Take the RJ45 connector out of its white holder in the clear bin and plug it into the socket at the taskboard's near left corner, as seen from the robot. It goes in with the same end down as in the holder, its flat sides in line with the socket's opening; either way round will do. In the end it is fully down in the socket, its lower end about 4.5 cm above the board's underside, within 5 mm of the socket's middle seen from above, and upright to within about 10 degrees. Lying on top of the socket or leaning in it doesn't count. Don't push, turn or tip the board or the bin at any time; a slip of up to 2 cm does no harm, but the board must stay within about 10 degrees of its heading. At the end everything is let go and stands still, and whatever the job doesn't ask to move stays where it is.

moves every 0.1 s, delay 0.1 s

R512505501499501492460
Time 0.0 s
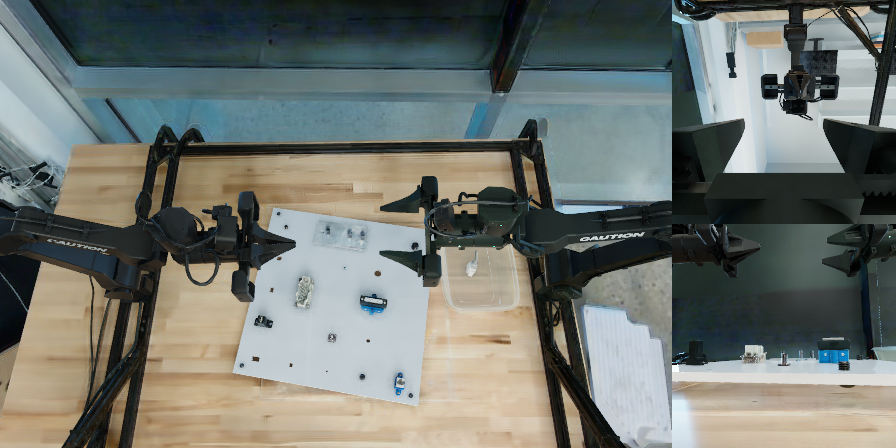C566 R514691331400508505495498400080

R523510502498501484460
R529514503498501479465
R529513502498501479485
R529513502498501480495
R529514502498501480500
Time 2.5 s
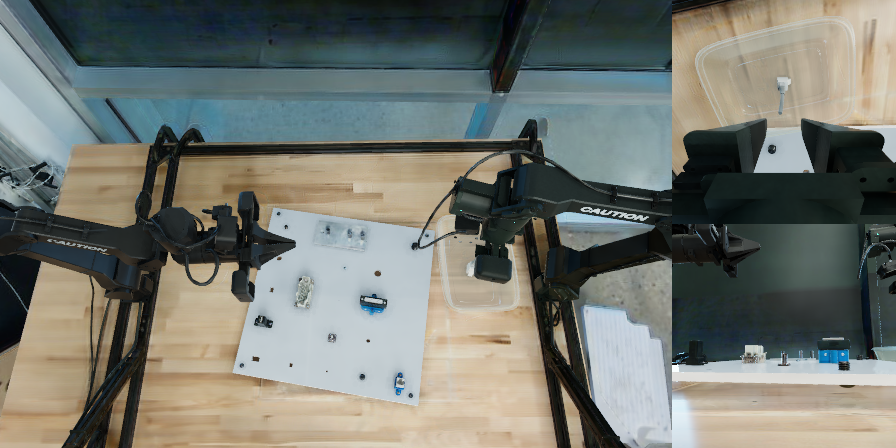C566 R567726335496600500481499402035

R502507500500500497500
R502506500500500497500
R502507500500500497500
R502507500500500497500
R502505500
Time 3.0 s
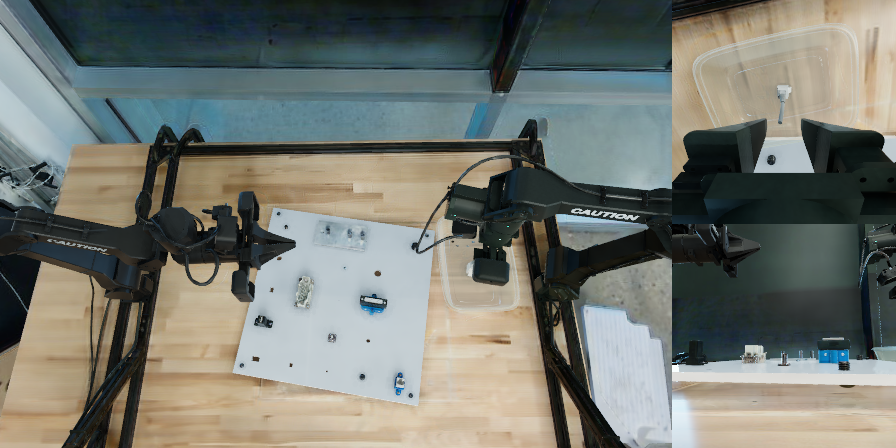C566 R568729335501600500481500402035

R501503500
hold
hold
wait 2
R500508501
R500516501
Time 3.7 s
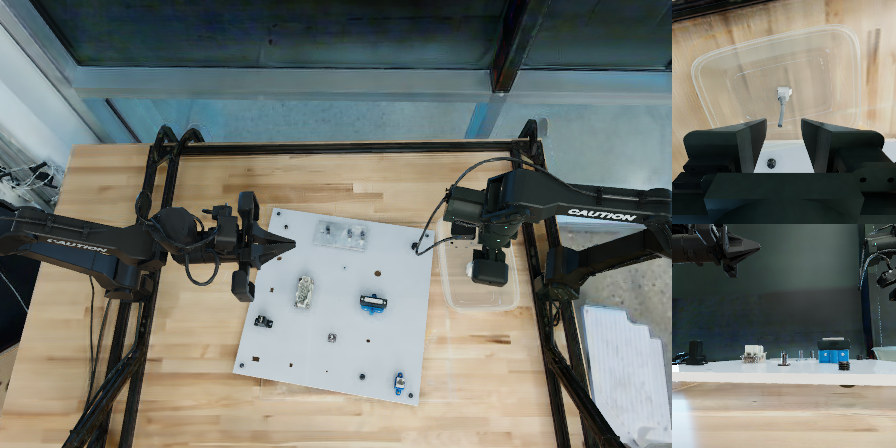C566 R569731335502600500481500402035

R501524500500499499494
R500526500500500499494
R500521500
R500517500500500500494
R501515500500499500495
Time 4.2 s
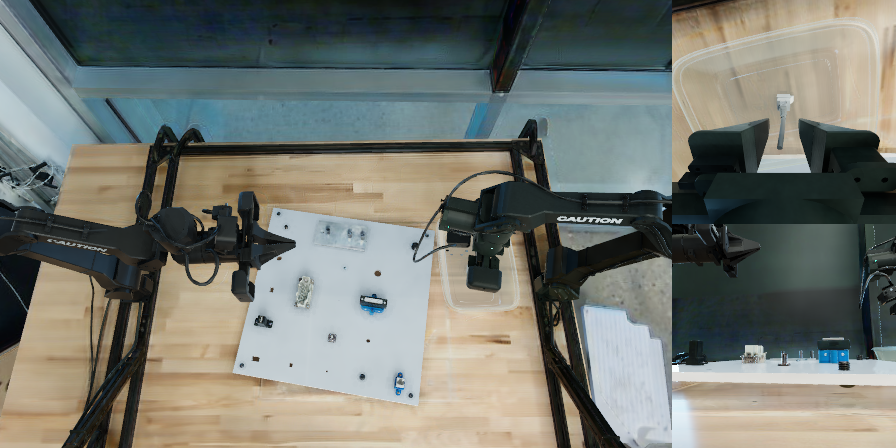C566 R569741335502600500481500402028

R501513500
R501510500
R500506500
R500505500
R500505500
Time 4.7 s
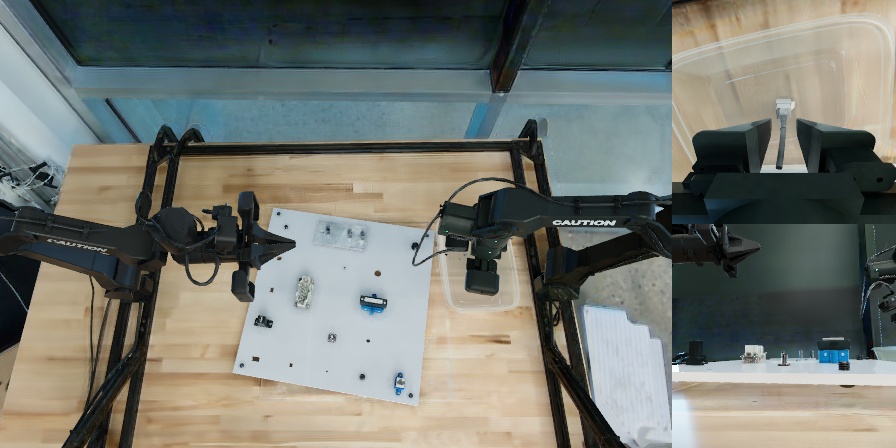C566 R569746335502600500481500402025

R501506500
R501506500
R501504499
R500503500
R500504500
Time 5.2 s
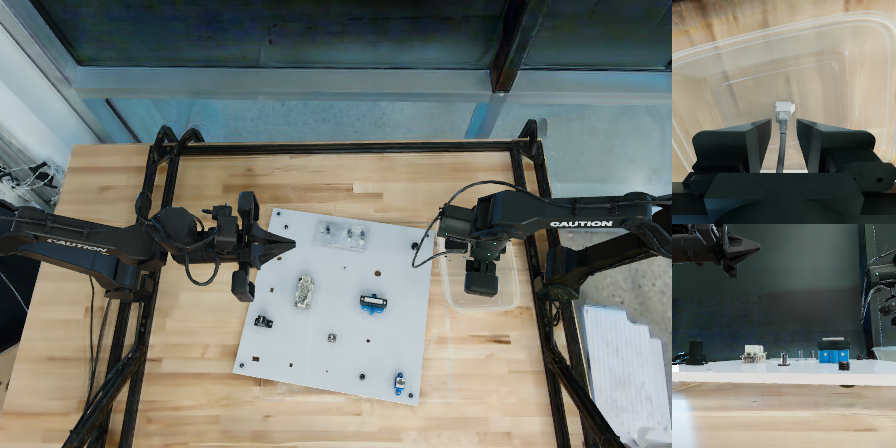C566 R569748335502600500481500402025

R500503500500500500475
R501501500500500500475
R501500500500500500486
R500500500500500500493
R500500500500500500493
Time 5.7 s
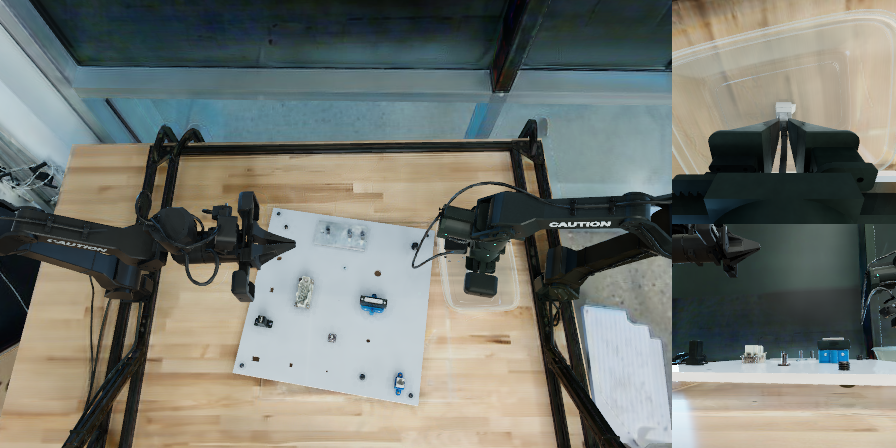C566 R569749335502600500481500402008

R500500500500500500493
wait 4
R500498500
R500496500
R500492500
R500489500
R496482496
R494476492
R487477484
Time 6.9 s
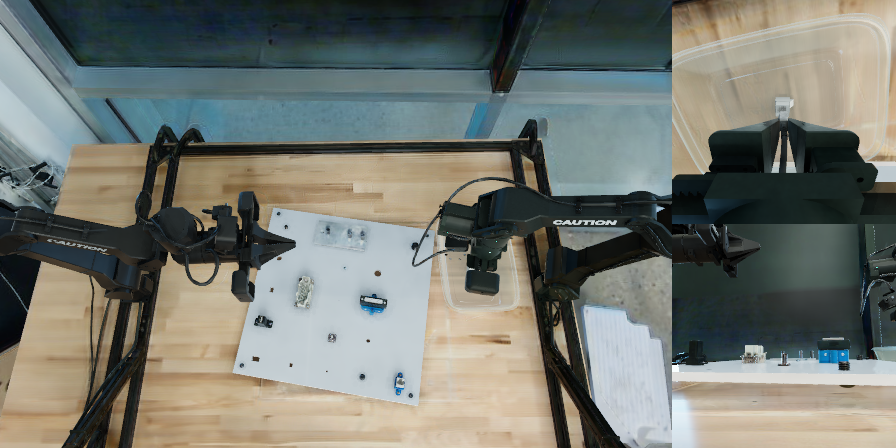C566 R568743334502600500482500402008

R482481477
R484487480
R485492482
R486495483
R486496484
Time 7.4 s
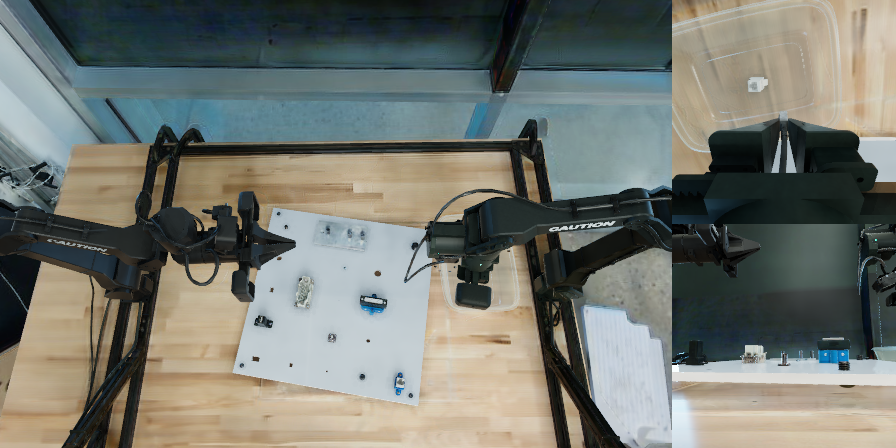C566 R561736325502600500482501402008

R489497488
R491498489499500500493
R493499491
R494499493
R495499494
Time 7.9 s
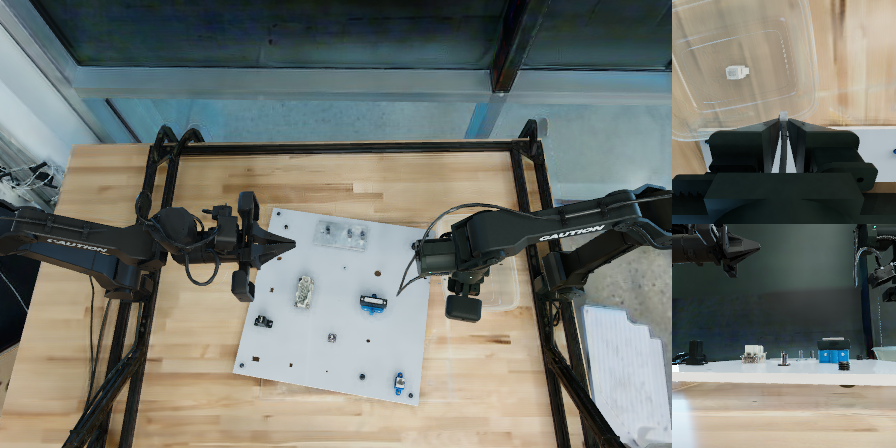C566 R556735319502600500481501402008

R496499495
R496500495
R496500495
R496499496
R498499498
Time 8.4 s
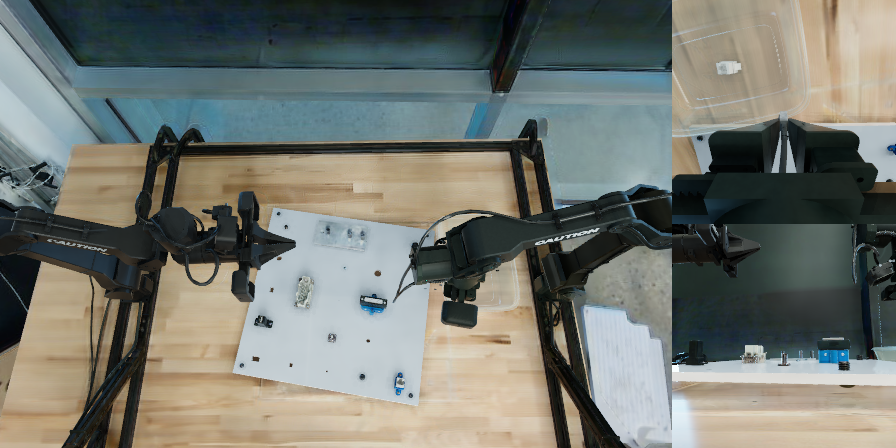C566 R554735317502600500481501402008

hold
hold
hold
R492499487502499501493
R484500475504500503493
R480499468505500504493
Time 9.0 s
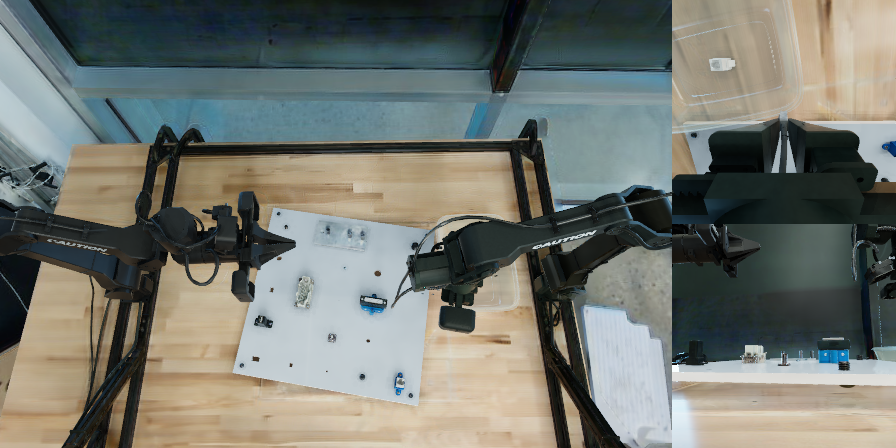C566 R551735313501600502482502402008

R480499469505500504493
R481499470505500504493
R481500470505500504493
R480499469505500504493
R480499468505500504493
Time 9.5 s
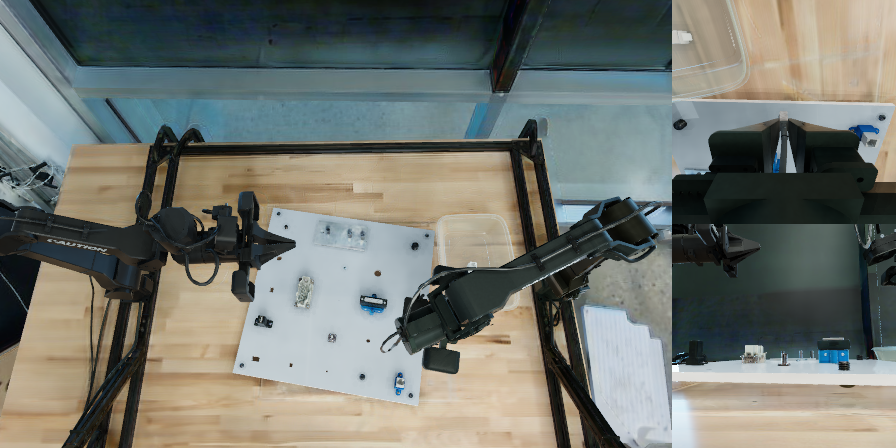C566 R542735298494599511482510402008

R488499481503500502493
R488501481503500502493
R484501476504500503493
R481501471505500504493
R489500483503500502493
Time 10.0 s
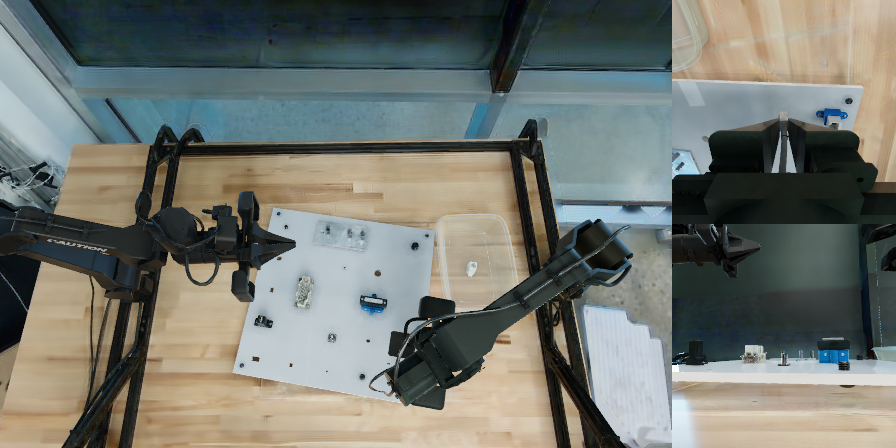C566 R533736285489598517482515403008

R491501487502500502493
R490503485502500502493
R490503484503500502493
R492503487503500501493
R495501492
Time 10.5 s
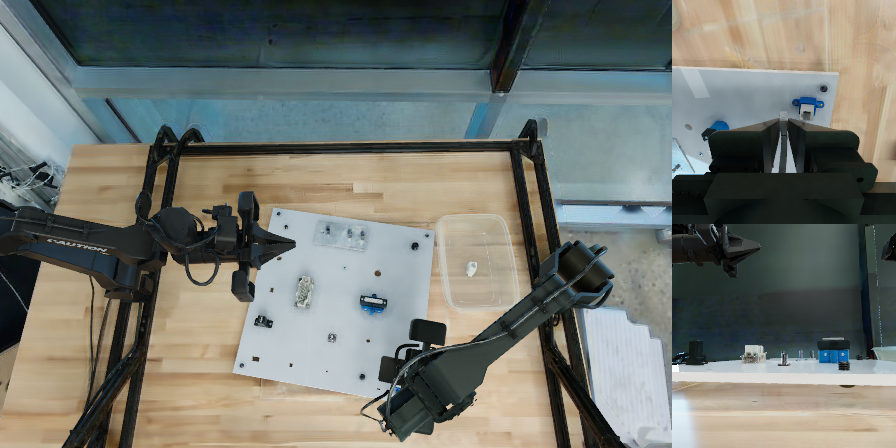C566 R528737277486597522481520404008

R495502494501500501493
R496503495
R497503495501500501493
R497503495
R496503495
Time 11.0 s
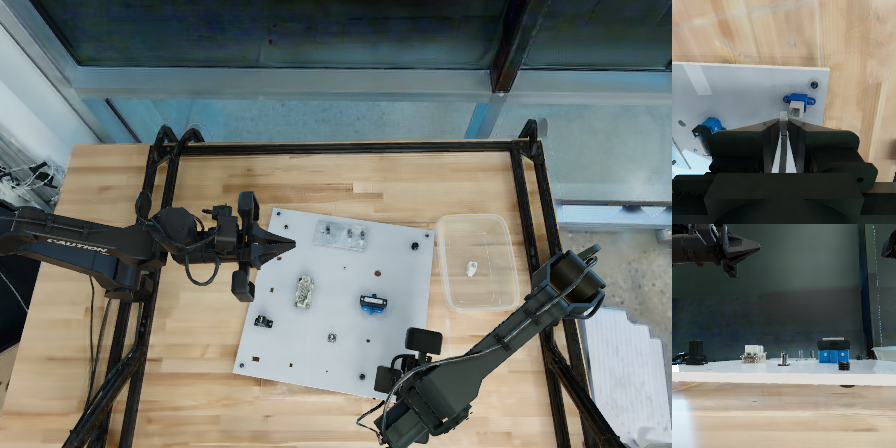C566 R526738275485596524481521404008

R496503496501500501493
R497503496
R499502498
hold
hold
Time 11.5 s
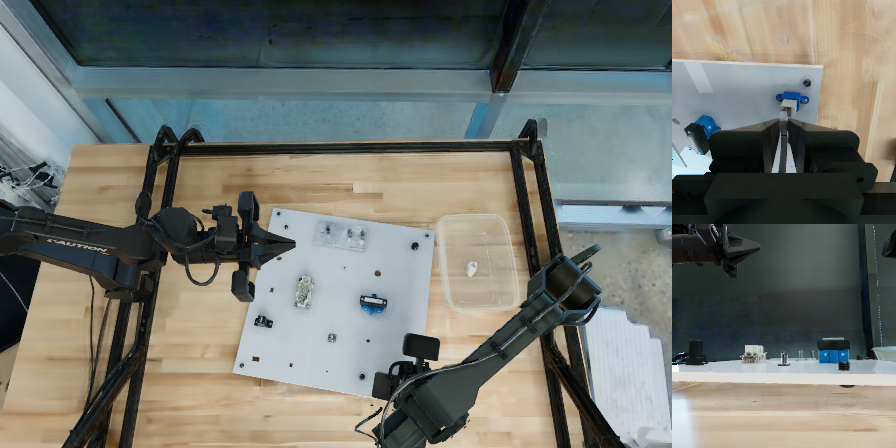C566 R525740273484596525481522404008

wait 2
R500502500
R499505500
R499504500
R500503500
R501502498
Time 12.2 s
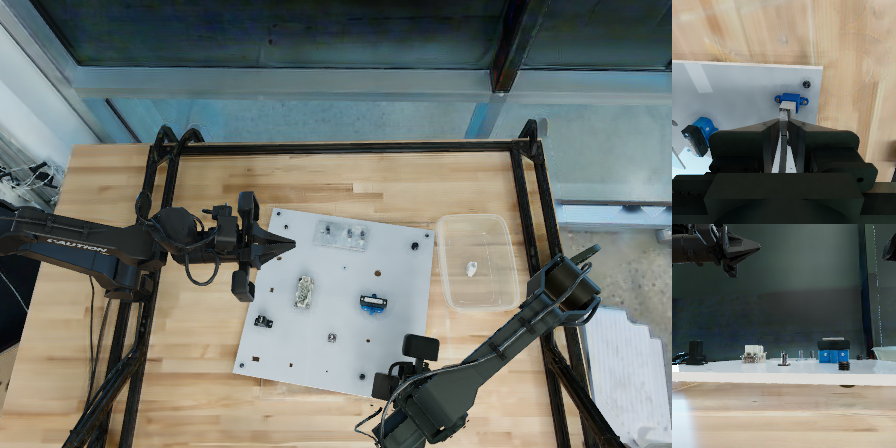C566 R525741273484596525481522404008

R501501497
R502501496
R503501497
R502500498
R502501497
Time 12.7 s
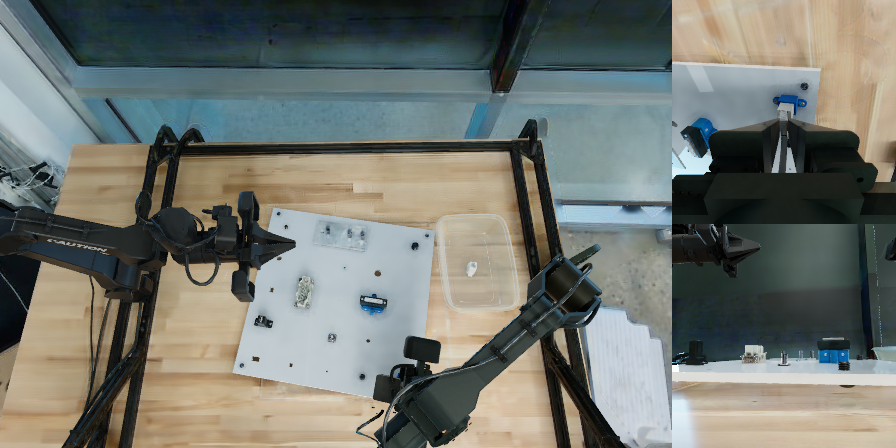C566 R526741272483595526481522404008

R502502498497500498493
R501502499494500496493
R500503502490499493493
R498503502486499490493
R498505503485499489493
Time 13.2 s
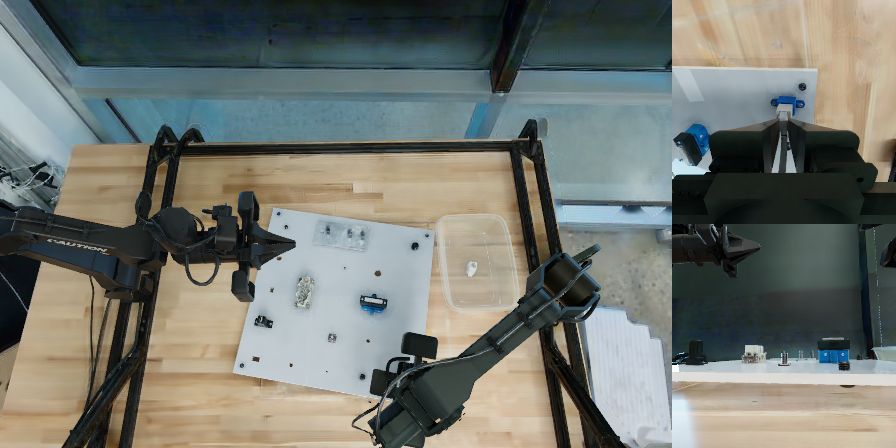C566 R525742272489598516481514403008

R498504502486499491493
R499503502492499495493
R499503501497500498493
R499504501
R500506501
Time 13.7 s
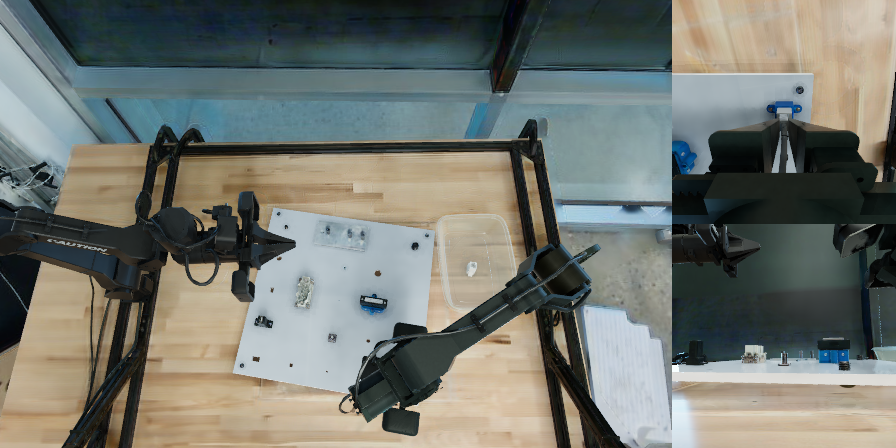C566 R525743273500600500483500401008

R500507500
R499505500
hold
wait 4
R500500500500500500517
R500499500500500500517
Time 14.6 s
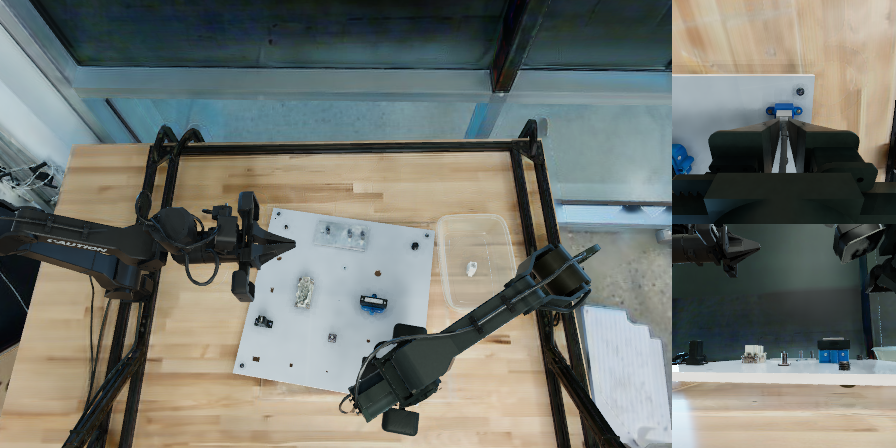C566 R525745273500600500483500401009

R500499500500500500517
R500498500500500500505
R500492500500500500506
R500486500
R500474499500500500505
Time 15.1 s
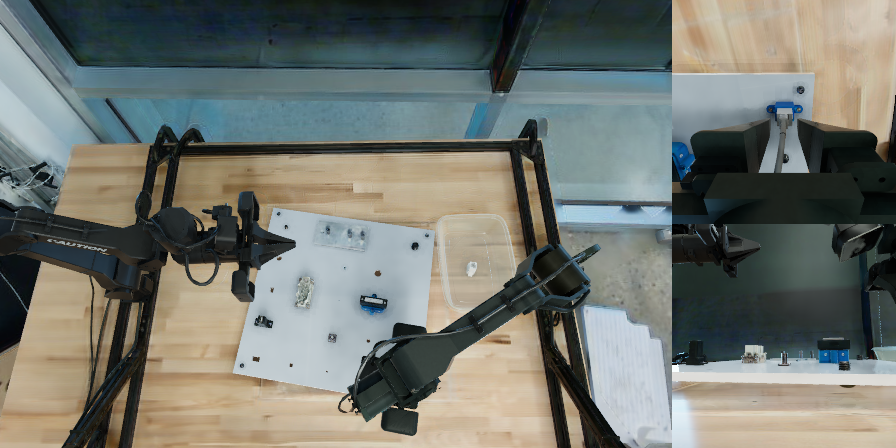C566 R525743273500600500482500402028

R500466499
R500463500
R500465501
R500474500
R500482500
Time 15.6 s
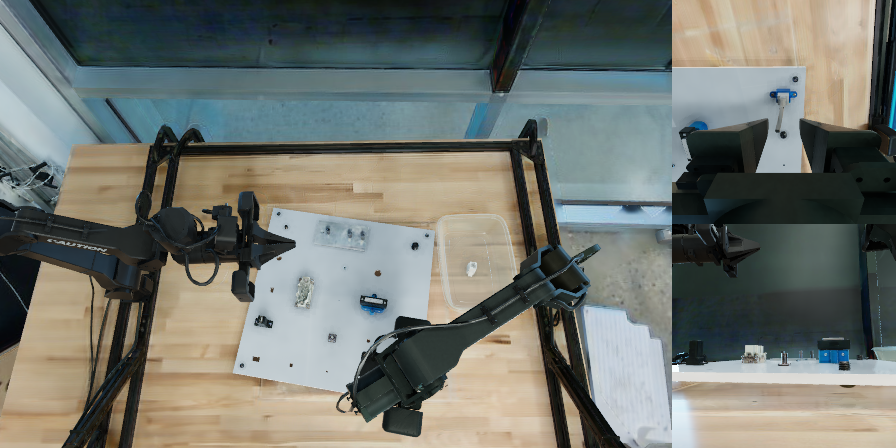C566 R524728273500600500483500402031

R500492500
R500497500
hold
hold
hold
